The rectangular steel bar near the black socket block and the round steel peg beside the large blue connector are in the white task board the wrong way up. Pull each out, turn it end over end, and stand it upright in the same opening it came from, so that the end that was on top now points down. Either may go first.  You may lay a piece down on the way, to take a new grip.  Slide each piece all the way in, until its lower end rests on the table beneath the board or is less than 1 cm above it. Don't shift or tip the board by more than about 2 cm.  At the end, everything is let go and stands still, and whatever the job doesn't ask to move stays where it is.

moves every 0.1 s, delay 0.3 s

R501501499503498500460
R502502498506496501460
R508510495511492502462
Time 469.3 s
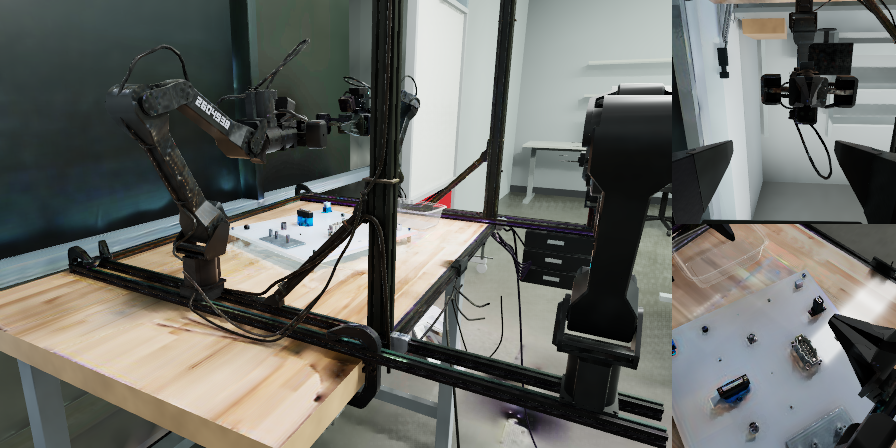C514 R499513576449503414586500449080

R513517494515489502481
R523526489519485502492
R529534486521482502500
R534539484520480503500
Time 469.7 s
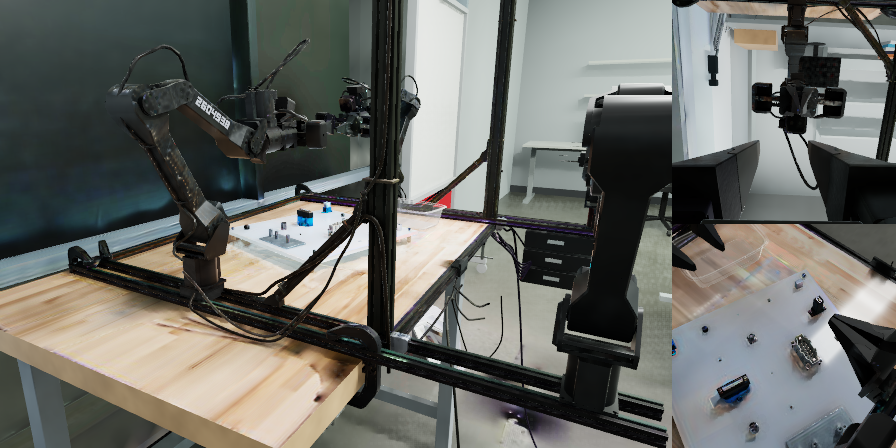C514 R502517575457514411590508458031

R534539484519479503500
R536539483518479502500
R536540484517478501500
R537541484516477500500
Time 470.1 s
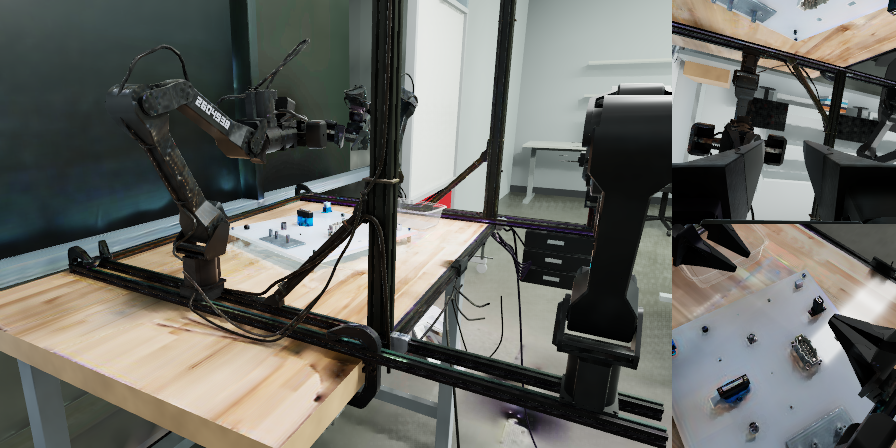C514 R514531571481538409597518487030

R536540484515477500500
R537540484514477499500
R536539484513476498500
R534538486512476497500
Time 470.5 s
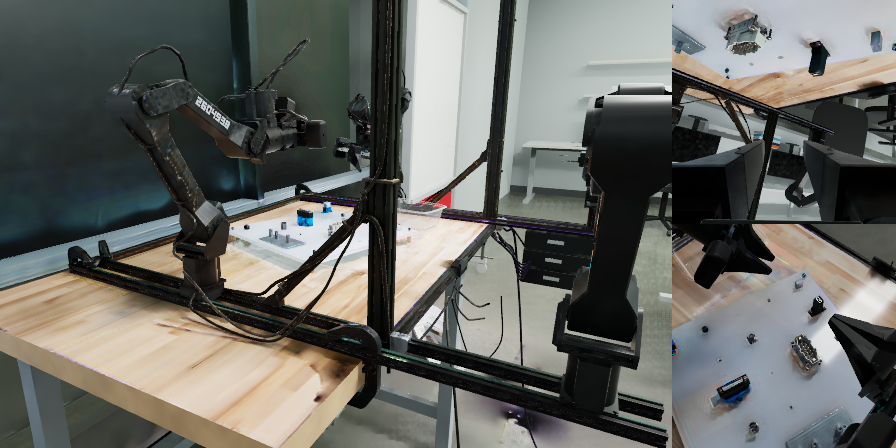C514 R529547566508558419596517522030

R533537486511475497500
R525529489508478496500
R519523493507480496500
R509515497504488497500
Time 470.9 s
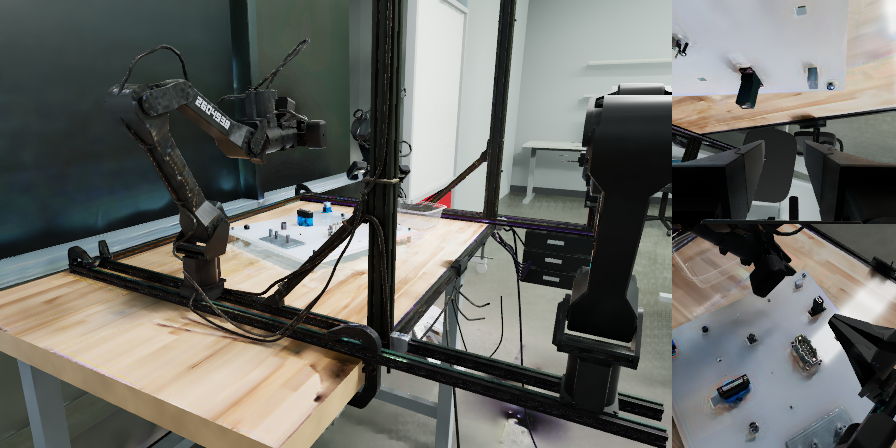C514 R542562561536570438583507555030

R503511499502493498500
R499505499
hold
hold
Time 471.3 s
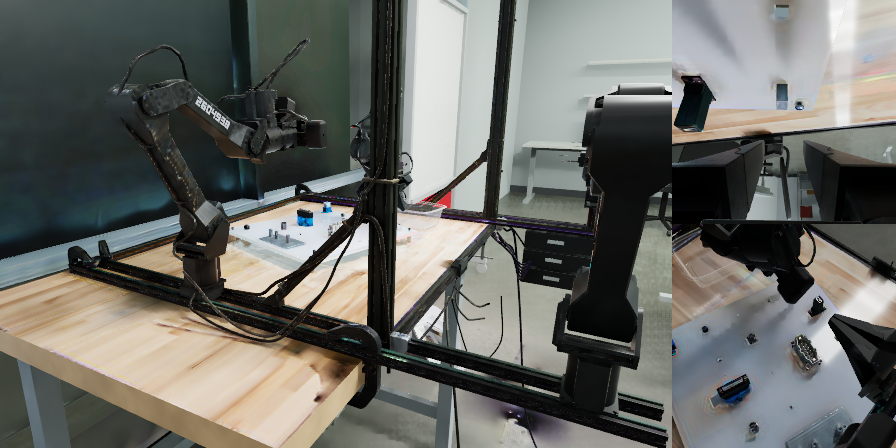C514 R547569560550571450571499570030

hold
R500503499
R500505499
R500506500
R500506500
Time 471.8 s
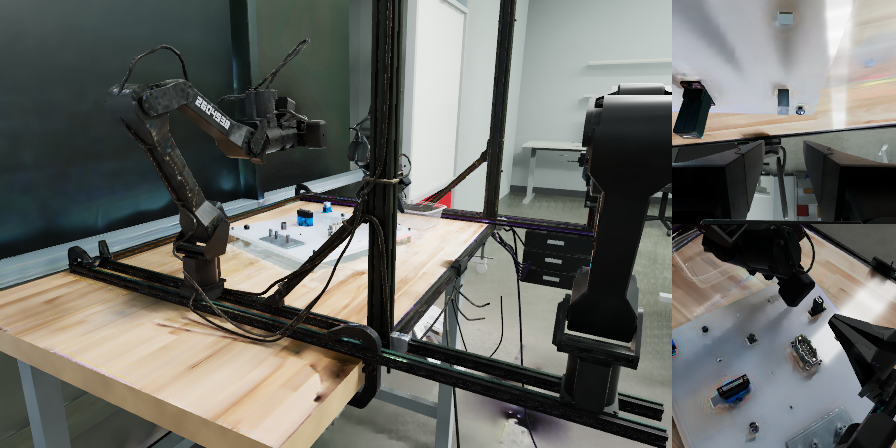C514 R546569559551571451570499571030

R501506499
R500507499501500500500
R500507500
R499506500
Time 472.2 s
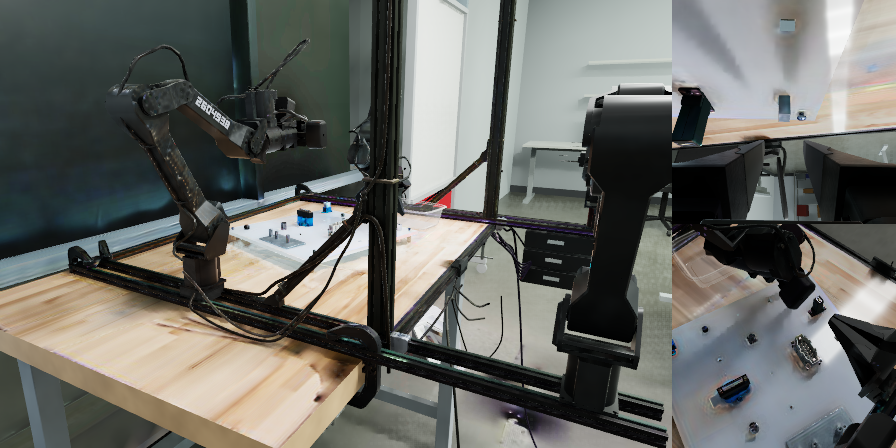C514 R547571559551571451570499571030

R500505499
R500506499
R500507500
R500507501
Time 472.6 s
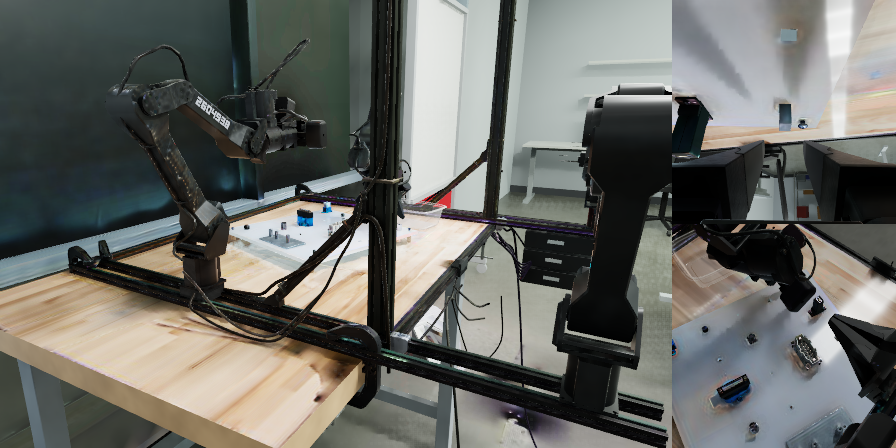C514 R547574559551571451570498571030

R500506500
R501506501
R500506501
R500507501
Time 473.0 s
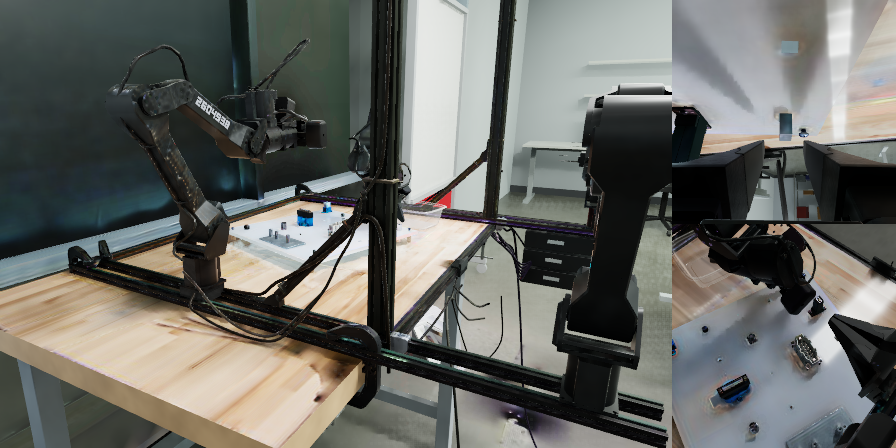C514 R547576559551571451570498571030

R500507500
R500507501
R500506500
R500506501
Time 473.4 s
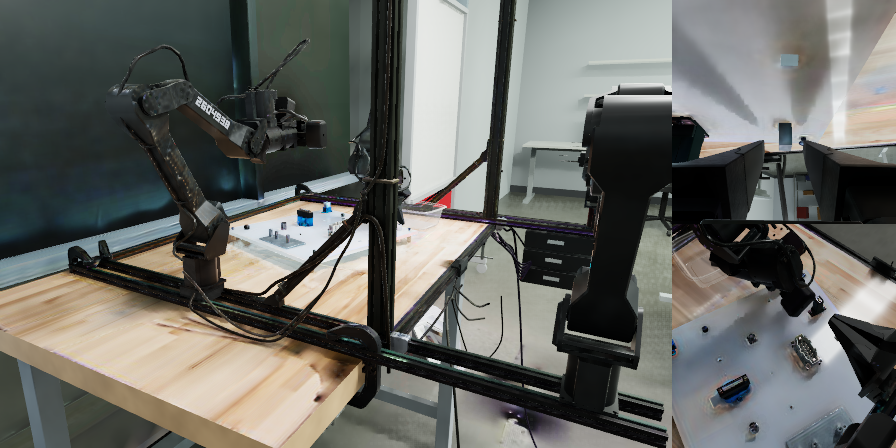C514 R547578559551571451570498571030

R500506501
R500506501
R500500500
R500500500
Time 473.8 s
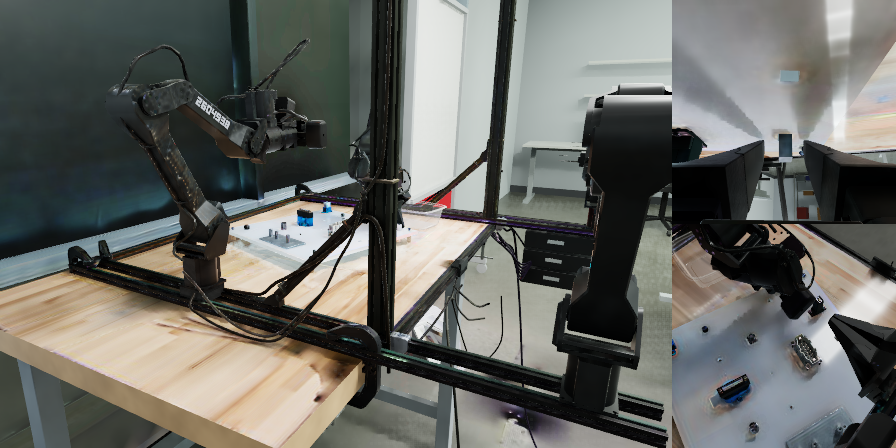C514 R547580559551571451570498571030

hold
hold
hold
hold
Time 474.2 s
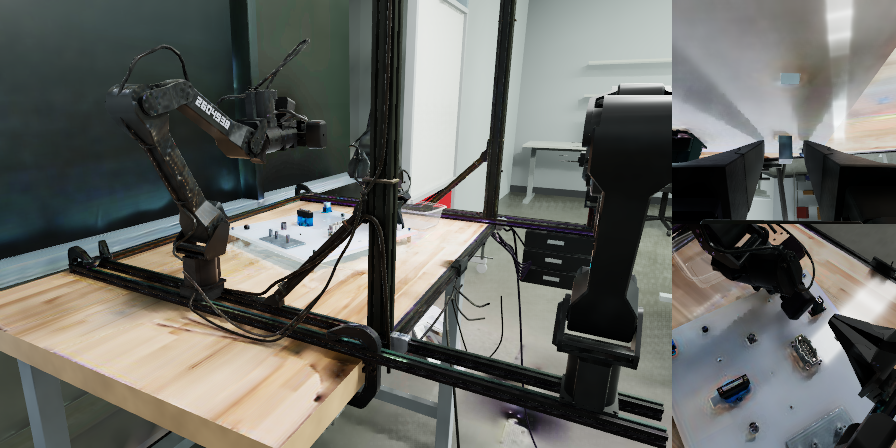C514 R547580559551571451570498571030

R500501501500500500470
R500501500499500500470
R500500500499500500482
R500500500500500500490
R500500500500500500490
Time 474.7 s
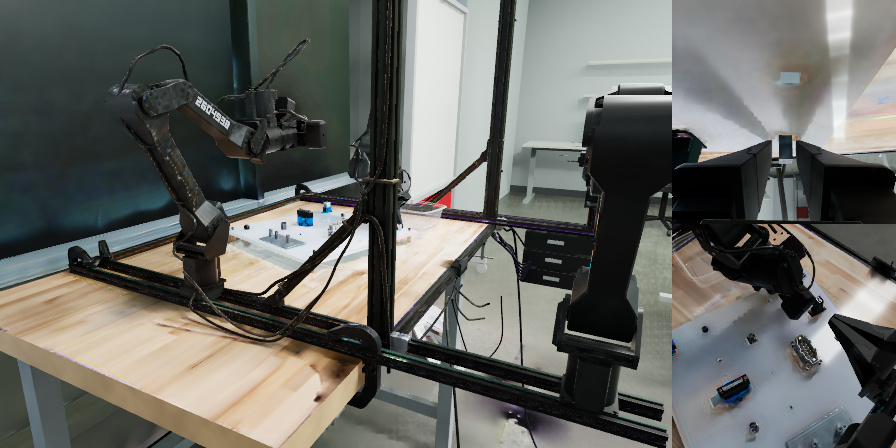C514 R547580559551571451570499571010

R499501500500500500490
hold
hold
hold
hold
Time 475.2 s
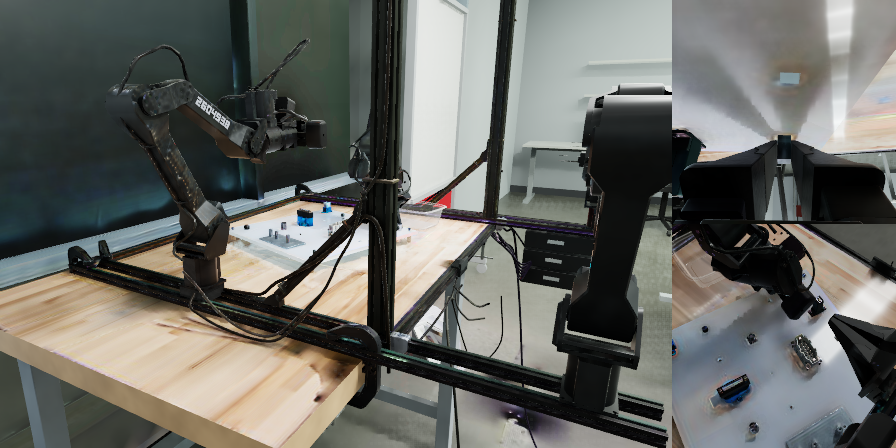C514 R547580559551570451570498571010

R500497500
R501495500
R500486500
R500479500
R500476499503501504490
R500477499506502507490
R493481502512504515490
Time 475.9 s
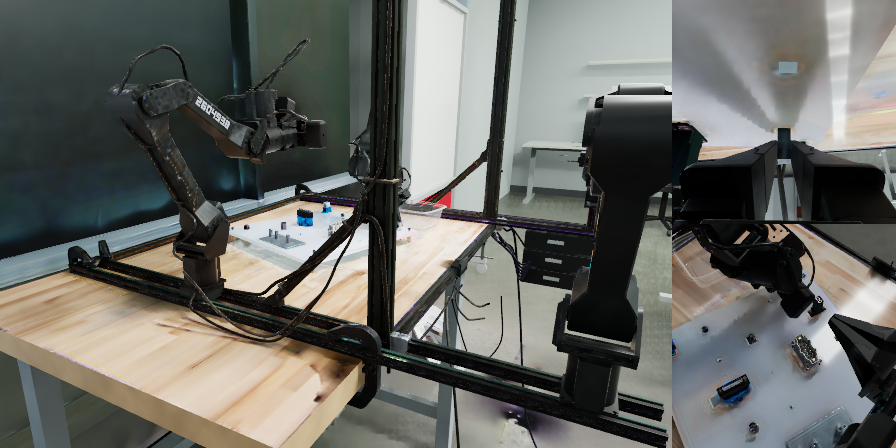C514 R547576559551571451570498571010

R485487507517506520490
R472489516521505524490
R461490521522503524490
R452493525522501523490
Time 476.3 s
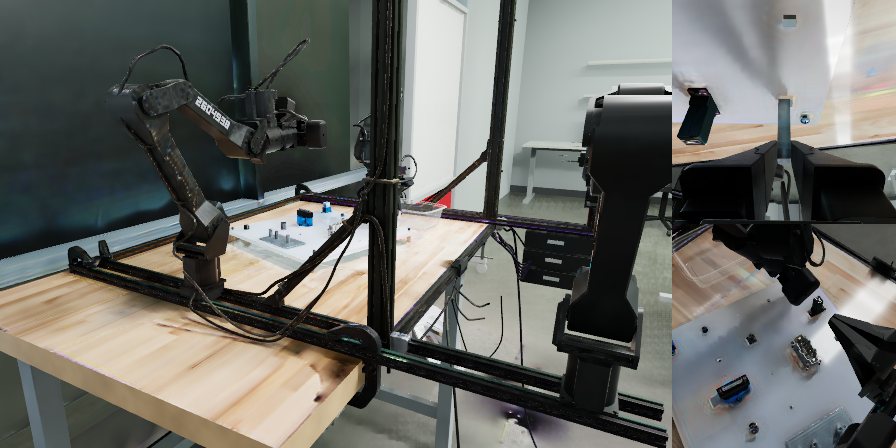C514 R544569560534586462574500568010

R452495525521500522490
R451498526520498521490
R451499526520497521490
R450502526521496521490
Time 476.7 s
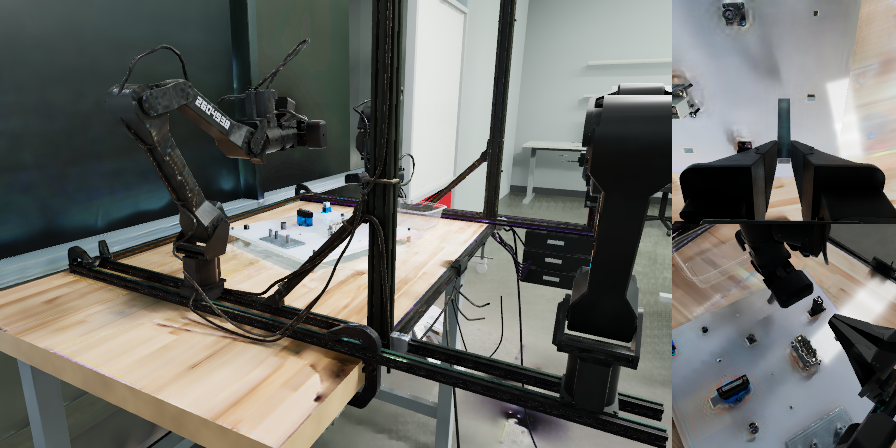C514 R527566569504599491574503567010

R451504525522495521490
R454509524523493521490
R458513522524492520490
R472515514521492518490
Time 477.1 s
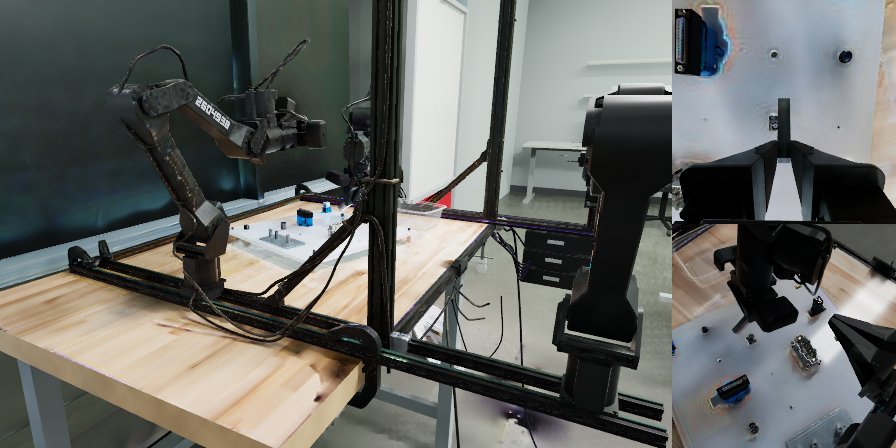C514 R505567581472593523568503574010

R485517507519492516490
R496515502511495510490
R499513500505498504490
R500507499
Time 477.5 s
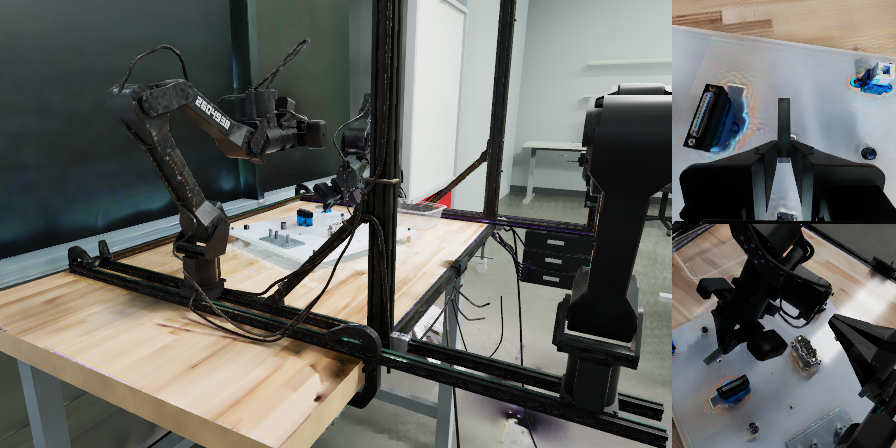C514 R495573586450576541559496580010

hold
R500498499
R500498499
hold
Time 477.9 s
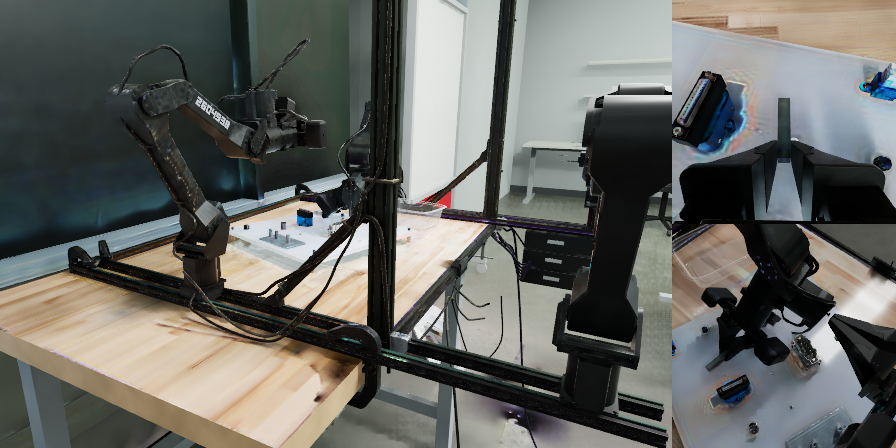C514 R494576586446572543558495581010

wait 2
R500502500
R500504500
R501506499
R500506500
R500506500
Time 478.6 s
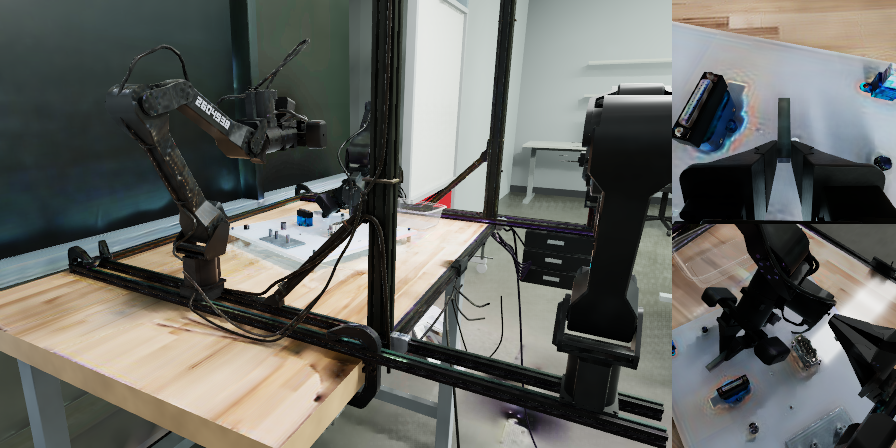C514 R494577586446572543558495581010

R500506500
R500506500
R500506500
R500500500
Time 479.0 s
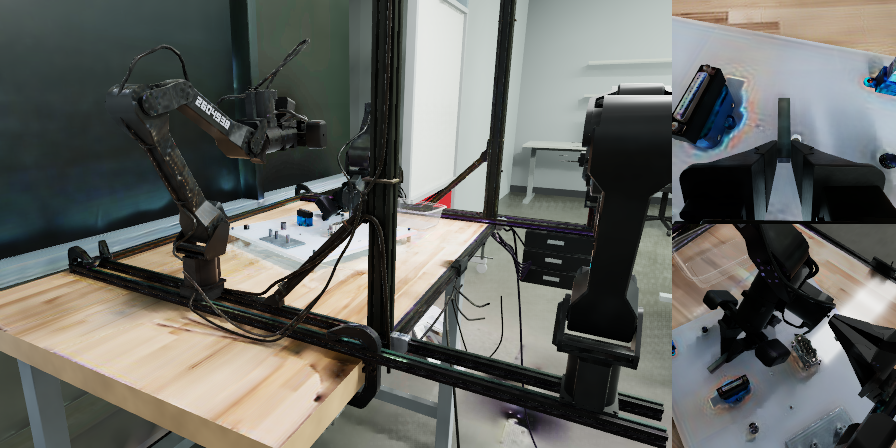C514 R494579586446572543558495581010

R500500500500500500490
hold
hold
hold
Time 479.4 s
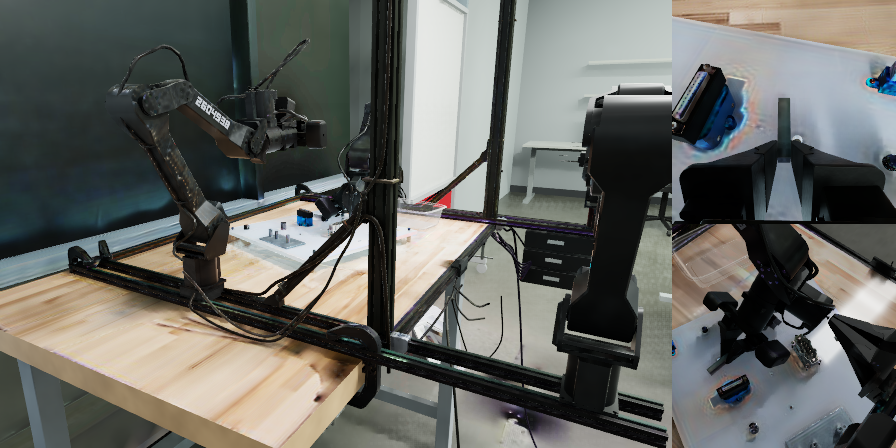C514 R494579586445572543558496581010

R500501500500500500520
R500501500500500500520
R501501500500500500517
hold
hold
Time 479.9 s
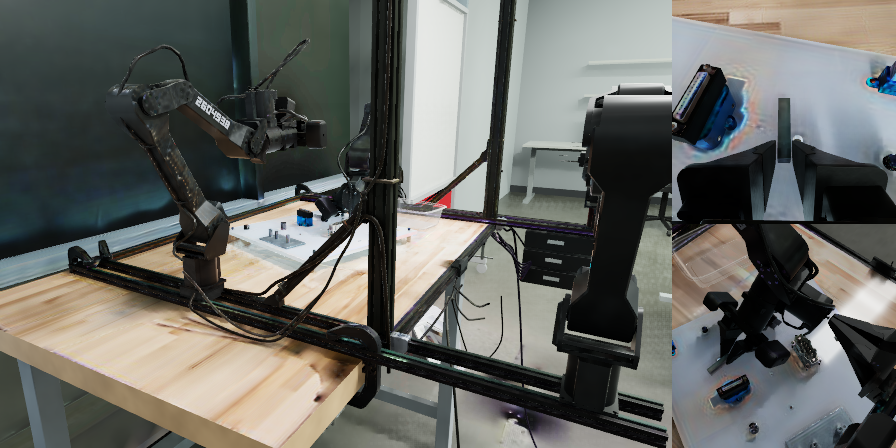C514 R494579586445572543558496581026

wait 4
R500499500497500501500
R500497499493500502500
R500496499485500496500
R500495498479501490500
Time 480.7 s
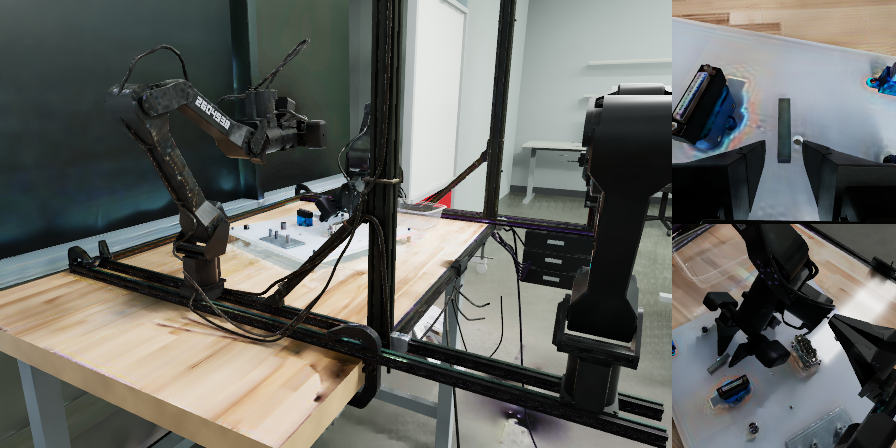C514 R494579586445572542558497582028

R498494500481499477500
R497493502484496467500
R496493503484492461500
R497494504484490460500
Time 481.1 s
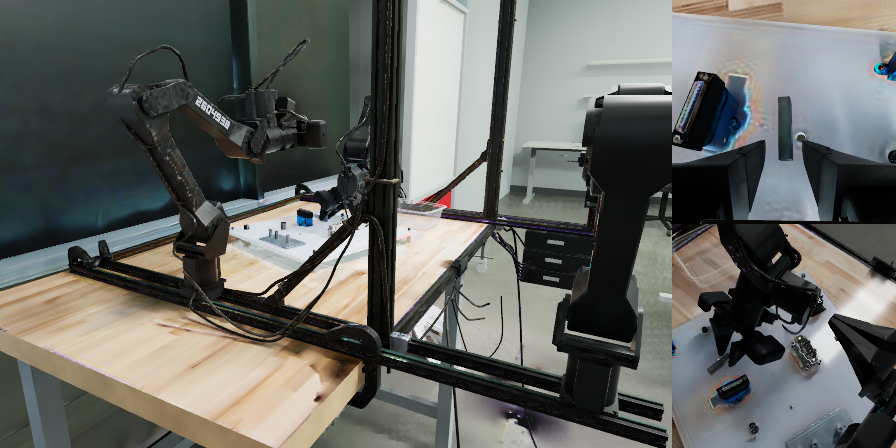C514 R494578585456587524560509579029

R495496503479489463500
R495498502473490466500
R496502502474495467500
R496502502477498465500
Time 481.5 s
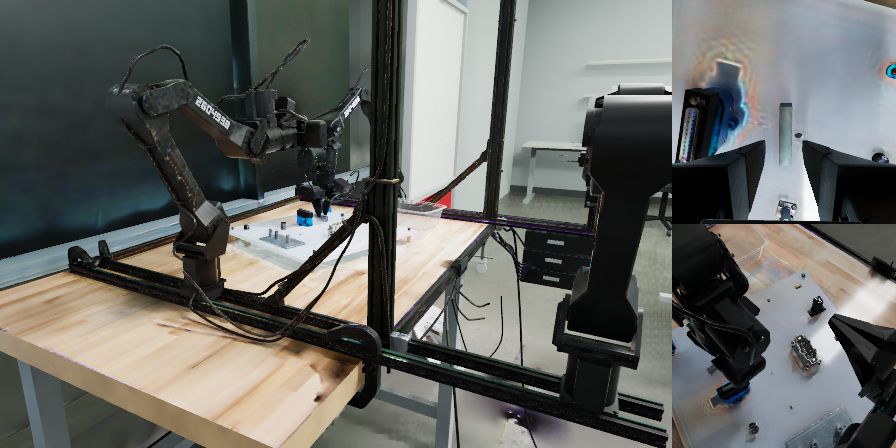C514 R492576588509600500552496585029

R498501503483501469500
R498501501487503474500
R500500500493503482500
R498500500496502489500
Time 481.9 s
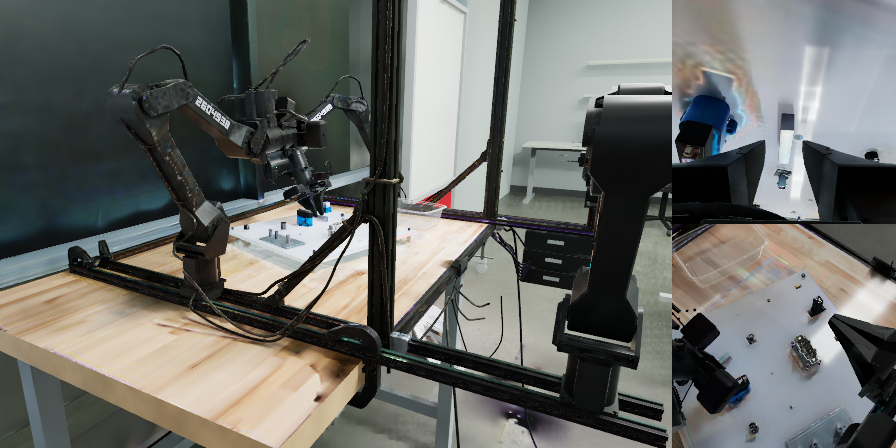C514 R490578588552579468550502587029

R500500500499500496500
hold
hold
hold
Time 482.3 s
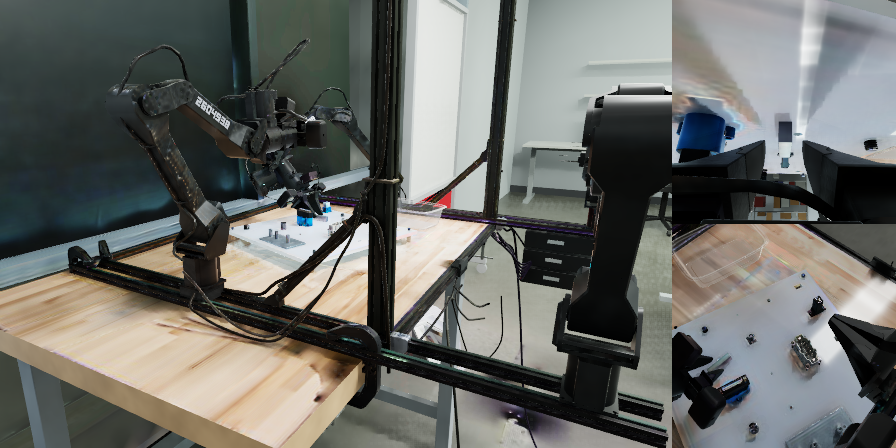C514 R490578588564567461553498585029

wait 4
R500501500
R500503501
R501505501
R501506501
R501506500
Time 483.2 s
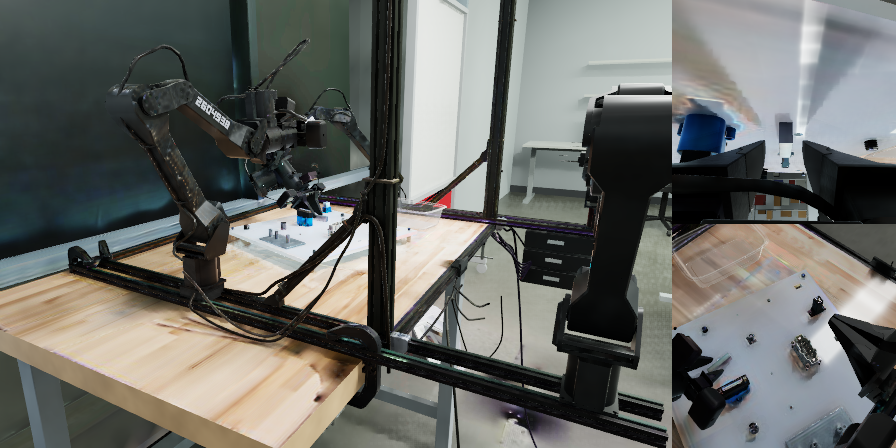C514 R490579588563567462553498585029

R500506500
R500506500
R500500500
R500500500
